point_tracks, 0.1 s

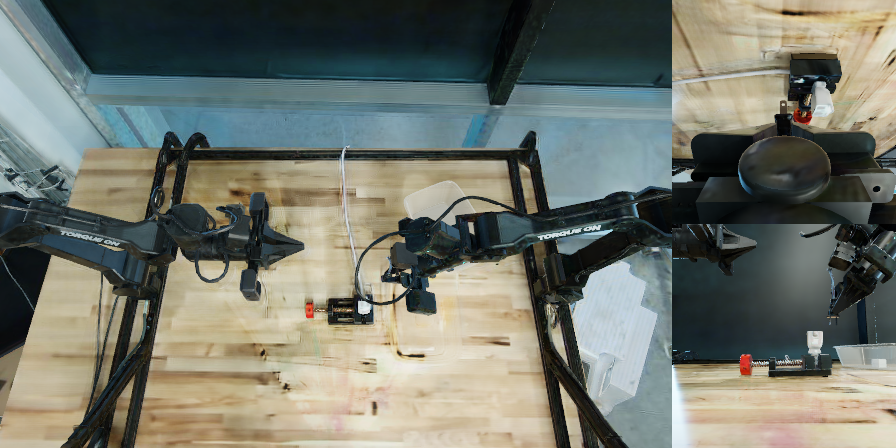R 112 107 915, -62 37 69, 3 89 -45, 12. Camera 999, -2 -43 -90
0: (436.6, 258.0, 0.832)
1: (390.1, 269.0, 0.922)
2: (391.4, 284.0, 0.907)

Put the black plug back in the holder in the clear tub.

0: (445.7, 248.8, 0.840)
1: (399.4, 263.8, 0.928)
2: (400.4, 273.0, 0.919)
